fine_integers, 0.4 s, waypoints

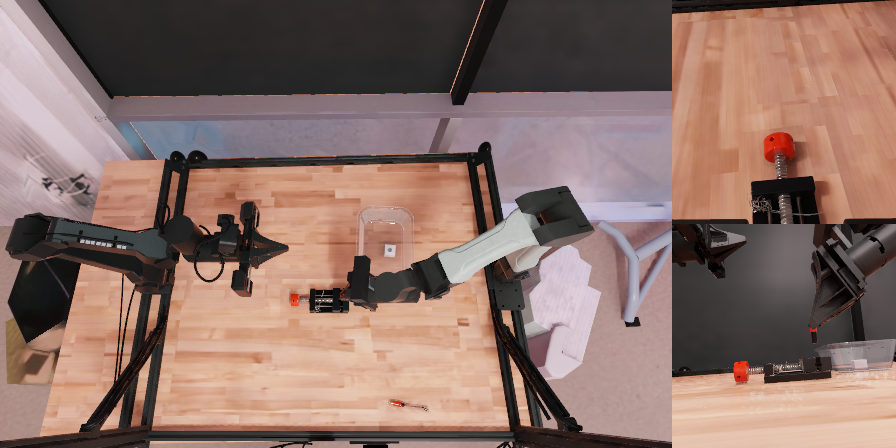R 418 75 89, 86 -11 -50, -12 -99 1, 8. Camera 441 312 1067, 0 -40 -92, -100 1 0
41762,7546,8853,26605,-1570,15328,785

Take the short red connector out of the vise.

38015,9406,8326,28830,4719,10536,0
